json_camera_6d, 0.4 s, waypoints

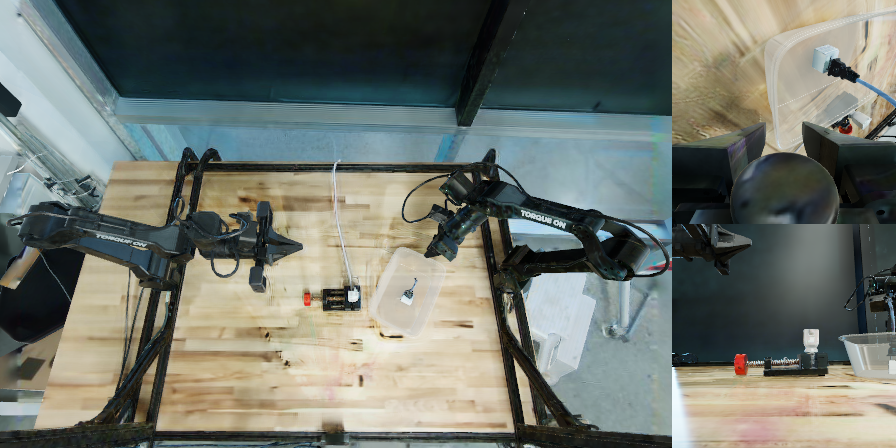R 245 71 1005, -55 61 56, -38 42 -83, 32. Camera 1023, 1 -43 -90
{"arm": {"position": [0.245, 0.071, 1.005], "rotation": [0.740, 0.672, 0.000, -0.379, 0.418, -0.825], "gripper": 0.032}}

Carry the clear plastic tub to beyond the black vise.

{"arm": {"position": [0.245, 0.069, 1.007], "rotation": [0.742, 0.671, -0.003, -0.376, 0.412, -0.830], "gripper": 0.032}}
